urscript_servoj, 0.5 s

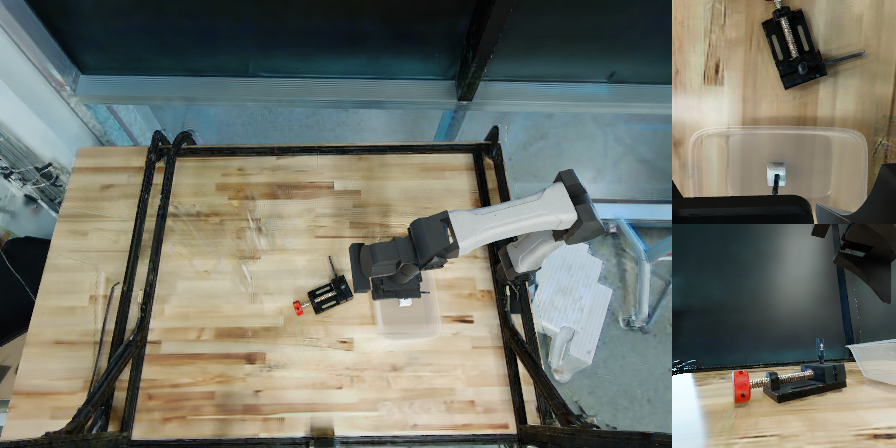R joints 11 91 78 -64 1 5, 285 54 138, 23 2 -97, 9 -100 1, 53. Camera 431 307 1043, 0 -40 -92, -100 1 0
servoj([0.1879, 1.5909, 1.3604, -1.1141, 0.0249, 0.0902])
rq_move(73)

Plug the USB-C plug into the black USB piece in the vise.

servoj([0.2144, 1.6868, 1.3796, -1.1675, 0.0166, 0.1092])
rq_move(70)
